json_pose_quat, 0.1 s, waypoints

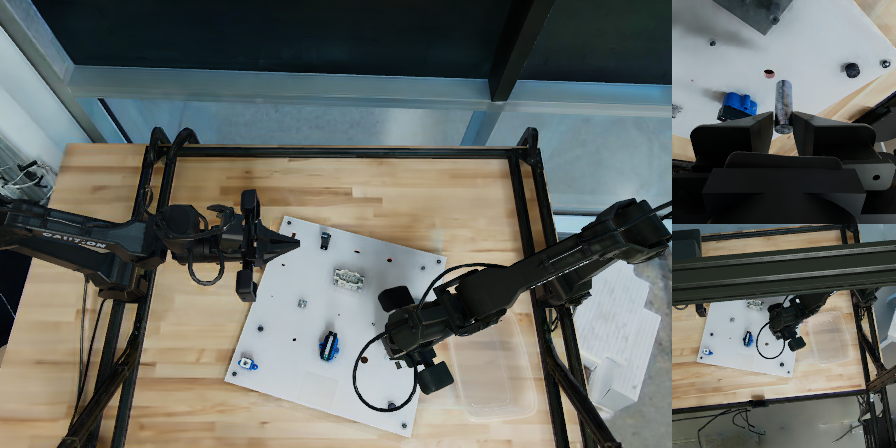R 364 142 129, 45 19 -87, -38 92 0, 16. Camera 473 300 1024, 0 -42 -91, -100 0 0
{"arm": {"position": [0.364, 0.142, 0.129], "rotation": [0.249, -0.190, 0.949, 0.048], "gripper": 0.016}}

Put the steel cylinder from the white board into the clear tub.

{"arm": {"position": [0.302, 0.143, 0.136], "rotation": [0.246, -0.231, 0.939, 0.058], "gripper": 0.000}}
